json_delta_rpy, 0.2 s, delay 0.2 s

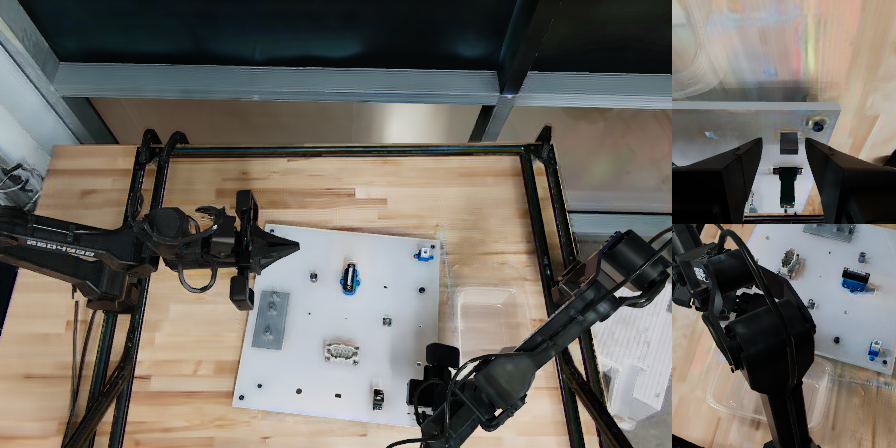R 320 205 47, 40 -5 -91, 11 99 -1, 39. Camera 473 307 1043, 0 -42 -91, -100 0 0

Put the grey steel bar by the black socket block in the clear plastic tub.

{"arm": {"position": {"x": -0.4, "y": 0.9, "z": 0.1}, "rotation": {"roll": 0.1, "pitch": -0.1, "yaw": 0.1}, "grip": 0.00}}
